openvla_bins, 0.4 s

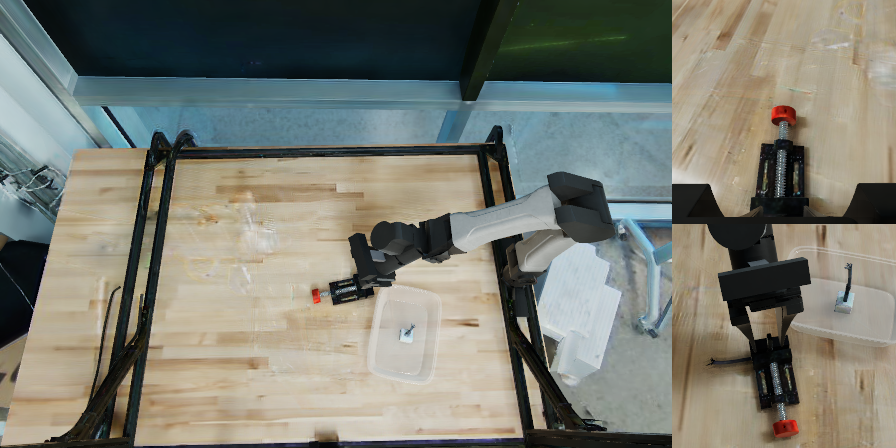R 65 128 1043, -69 44 57, -25 -89 38, 35. Camera 1074, 0 -40 -92

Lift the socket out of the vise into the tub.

132 130 127 127 129 131 123
